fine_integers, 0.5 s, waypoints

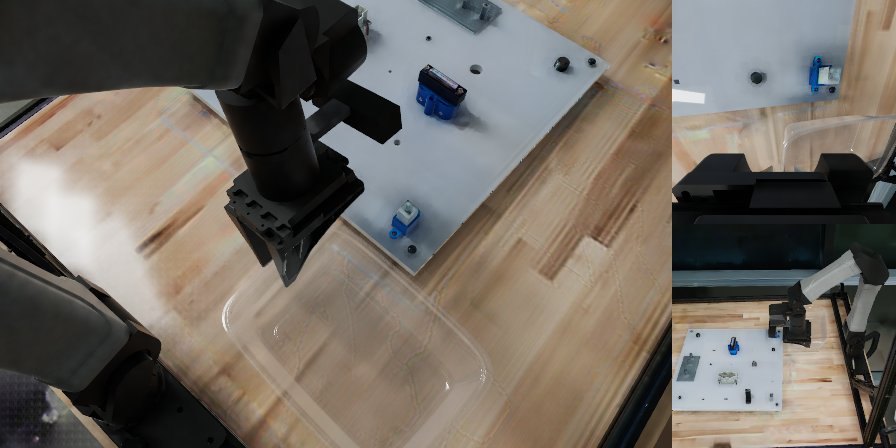R 171 -32 55, -4 -25 -97, -8 -97 25, 33. Camera 58 -207 535, 34 30 -89, 65 -76 0
17091,-3170,5508,28882,-1193,-371,3270

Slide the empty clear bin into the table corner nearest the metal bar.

17085,-3174,5497,28882,-1193,-382,1039
